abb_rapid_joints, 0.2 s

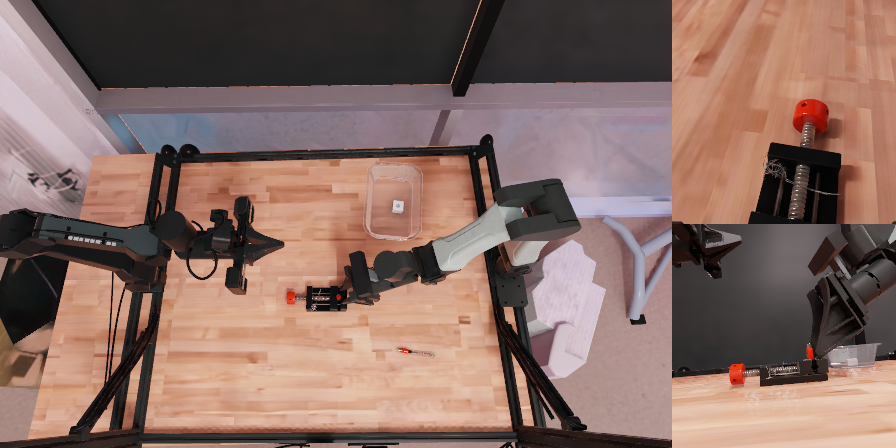R joints 10 99 36 33 0 0, 409 69 45, 85 14 -50, 16 -99 0, 29. Camera 439 315 1065, -1 -39 -92, -100 2 0
MoveAbsJ [9.7,99.4,35.9,33.2,0.2,0.4], vmax, fine, tool0;
g_MoveTo 29.3;

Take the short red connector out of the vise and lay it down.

MoveAbsJ [9.7,101.1,37.0,35.8,0.2,0.4], vmax, fine, tool0;
